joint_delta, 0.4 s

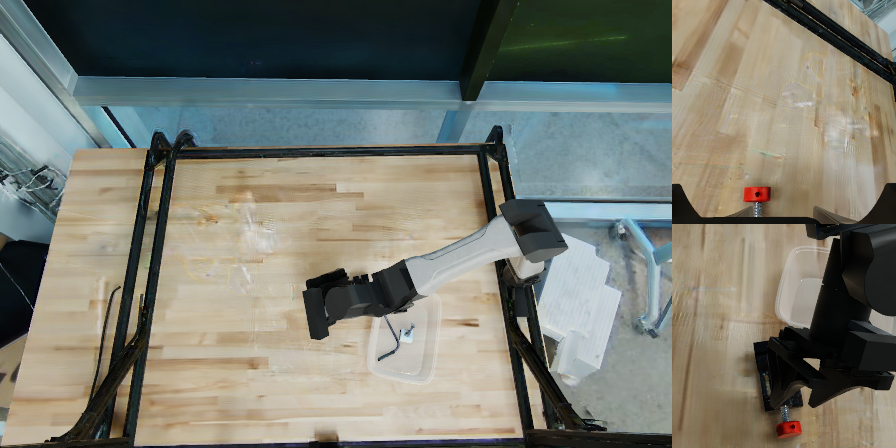R joints 17 108 76 -14 25 -15, 470 56 107, 73 -23 -65, 16 -86 48, 52. Camera 446 319 1074, -1 -40 -92, -100 1 0

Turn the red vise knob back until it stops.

R492484500479502496501
